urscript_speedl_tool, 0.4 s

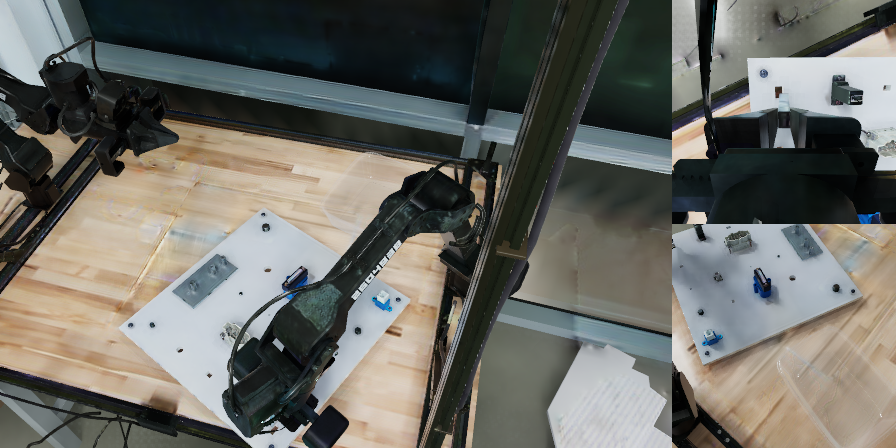R -93 814 328, -25 97 3, -76 -22 61, 10. Camera 905, 0 76 66, 100 1 0

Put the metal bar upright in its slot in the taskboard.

speedl(in_tool([0.013, -0.004, 0.023, -0.04, 0.04, 0.02]), a=5)
rq_move(255)
